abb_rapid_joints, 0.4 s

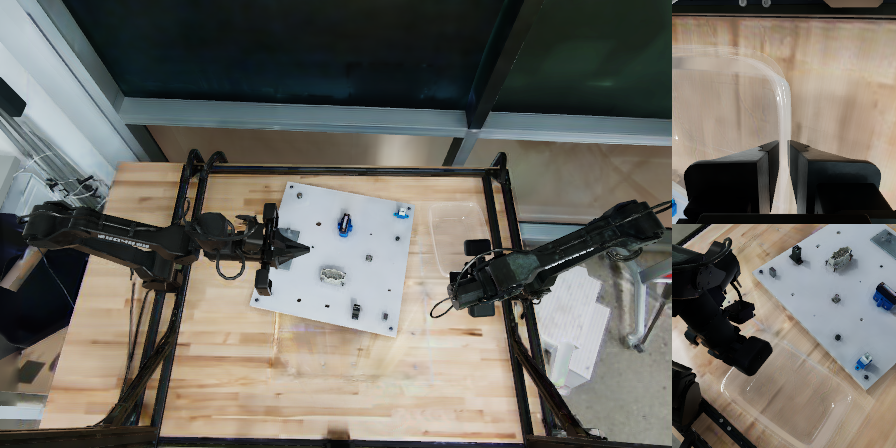R joints 18 64 27 -58 23 14, 131 -28 52, 4 -40 -92, -8 91 -40, 5. Camera 473 314 1055, 1 -43 -90, -100 -3 0
MoveAbsJ [18.2,64.2,27.4,-58.3,23.1,14.3], vmax, fine, tool0;
g_MoveTo 5.1;

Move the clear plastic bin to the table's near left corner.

MoveAbsJ [25.0,72.7,39.3,-65.8,21.9,24.2], vmax, fine, tool0;
g_MoveTo 0.0;
